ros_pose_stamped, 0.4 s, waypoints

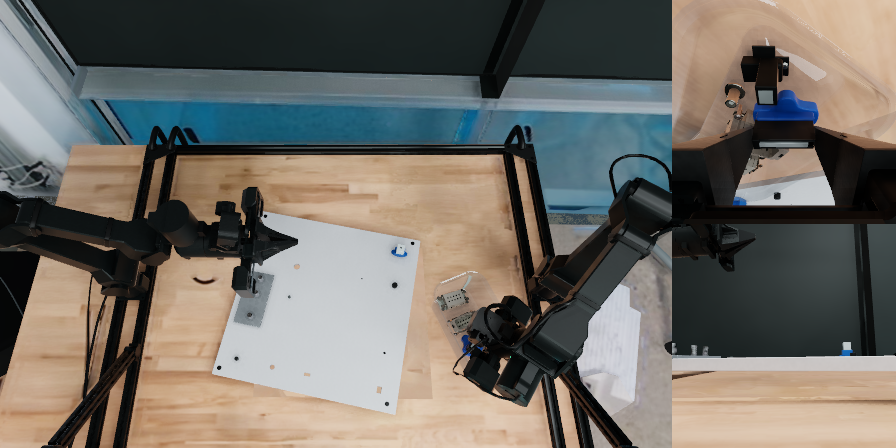R 173 127 51, 34 -22 -92, 55 83 0, 47. Camera 456 316 1024, 1 -42 -91, -100 -2 0
pose: {position: {x: 0.1727, y: 0.1268, z: 0.0515}, orientation: {x: 0.282, y: 0.937, z: -0.058, w: 0.197}}
gripper: {position: 0.0473}

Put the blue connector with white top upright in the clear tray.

pose: {position: {x: 0.1724, y: 0.1262, z: 0.0423}, orientation: {x: 0.282, y: 0.937, z: -0.058, w: 0.197}}
gripper: {position: 0.0340}
